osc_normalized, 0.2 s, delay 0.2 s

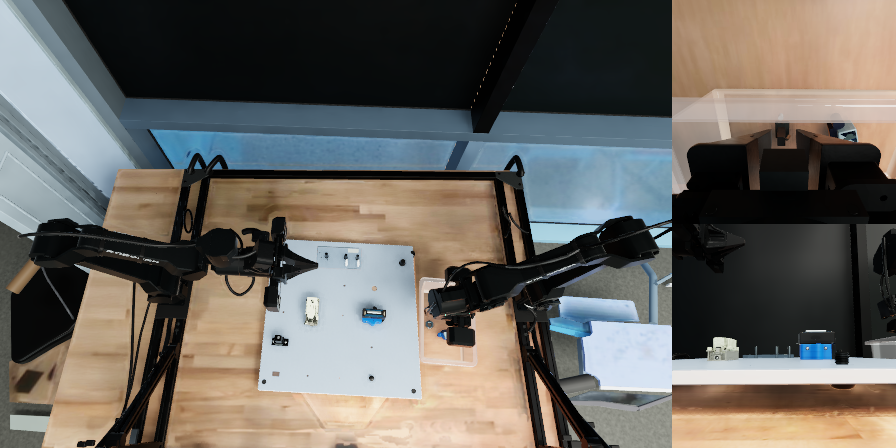R 206 40 22, 13 -1 -99, 6 100 -1, 20. Camera 485 293 1079, 1 -42 -91, -100 -2 0

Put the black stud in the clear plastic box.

[-0.005, -0.002, 0.104, 0.000, 0.001, -0.002, 0.50]
